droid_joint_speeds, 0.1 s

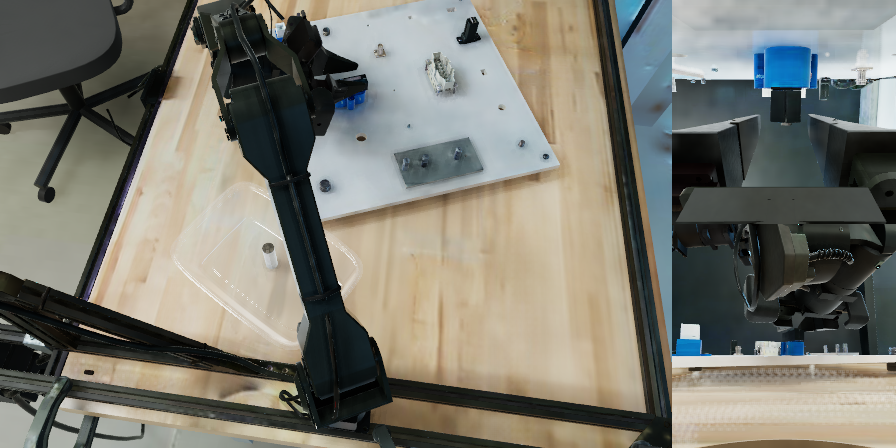R joints 27 140 105 -69 72 105, 455 47 78, 36 -88 -31, 93 38 0, 37. Camera -122 -7 692, 47 7 -88, 14 -99 0

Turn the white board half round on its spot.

[-0.07, 0.00, -0.19, 0.43, -0.04, -0.24, 0.55]
